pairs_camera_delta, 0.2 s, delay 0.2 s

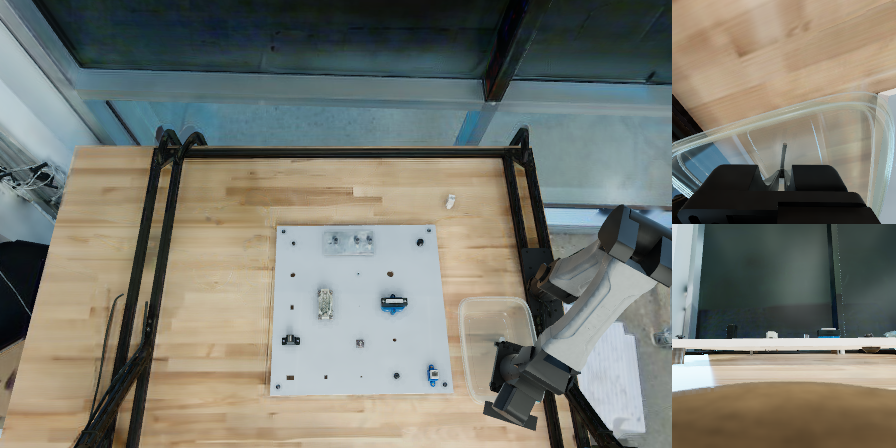R 362 273 991, 1 31 95, -96 -28 10, 6. Camera 1040, 1 -40 -92

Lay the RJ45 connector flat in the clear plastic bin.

position x=+0 y=+0 z=+0 grip=+19
